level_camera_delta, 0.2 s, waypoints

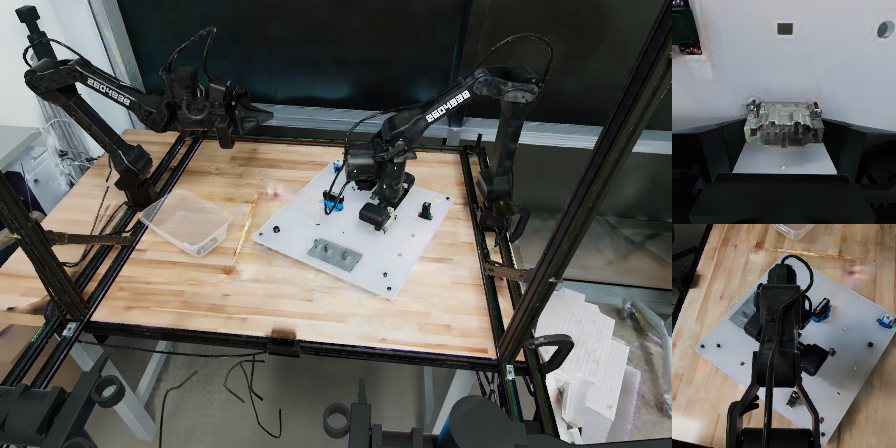R 122 698 770, -2 100 5, -51 3 -86, 64. Camera 760, 0 68 73, 100 0 0

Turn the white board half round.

R502497511501479503460
